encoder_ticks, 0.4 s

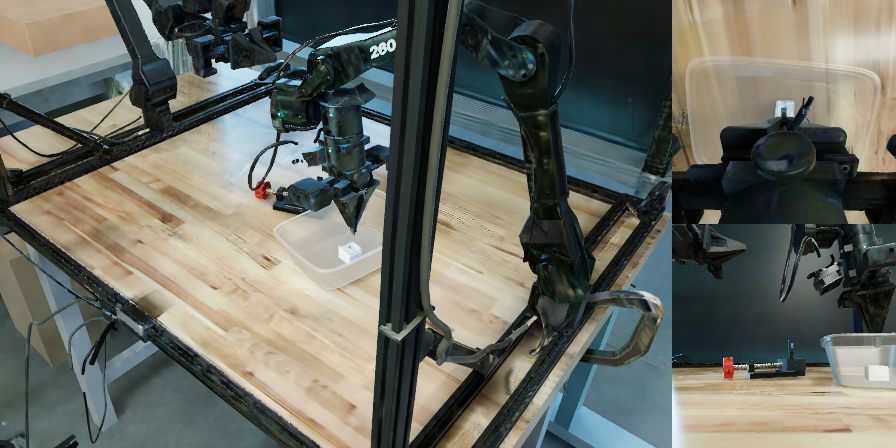R joints 12 109 82 -72 -2 19, 307 72 80, -14 1 -99, 12 99 -1, 6. Camera -154 655 601, 53 -62 -58, -76 -65 0
2186,3283,2986,1233,2026,2263,6

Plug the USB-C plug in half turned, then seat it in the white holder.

2181,3264,3035,1162,2016,2524,0
